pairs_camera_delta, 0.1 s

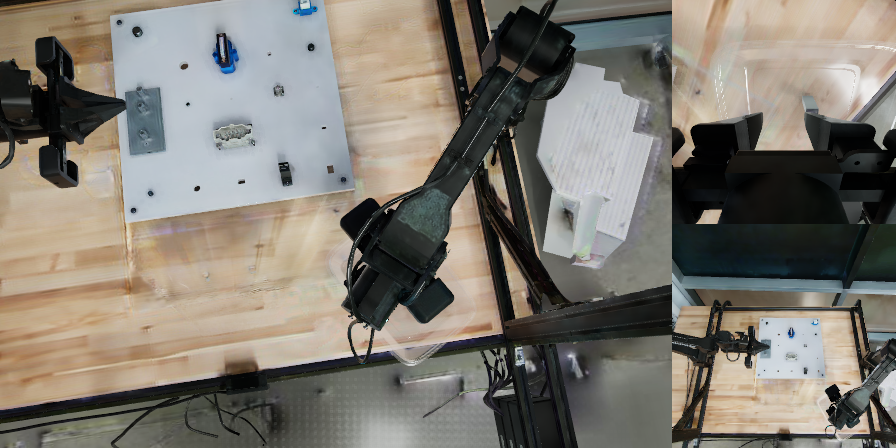R 85 65 903, -1 21 98, 62 77 -16, 46. Camera 983, 0 -22 -98

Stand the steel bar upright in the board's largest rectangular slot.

position x=+10 y=+20 z=+6 rotation rx=-0.5 ry=-0.1 rz=-0.5 grip=-1
